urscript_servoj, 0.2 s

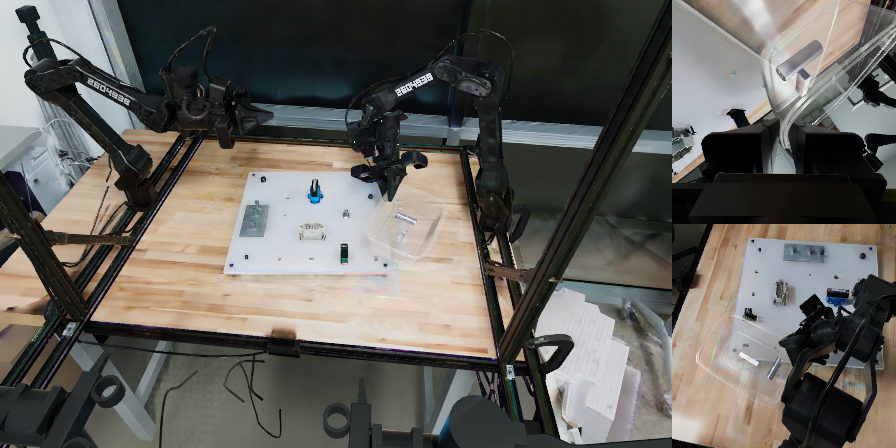R joints -19 107 70 -83 -49 -87, 267 45 133, -6 82 -57, -79 31 53, 7. Camera 308 821 760, 8 -73 -68, -99 -11 0
servoj([-0.3333, 1.8624, 1.2187, -1.4444, -0.8568, -1.5162])
rq_move(234)

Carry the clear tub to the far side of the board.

servoj([-0.3490, 1.7696, 1.1800, -1.3782, -0.9304, -1.3173])
rq_move(255)
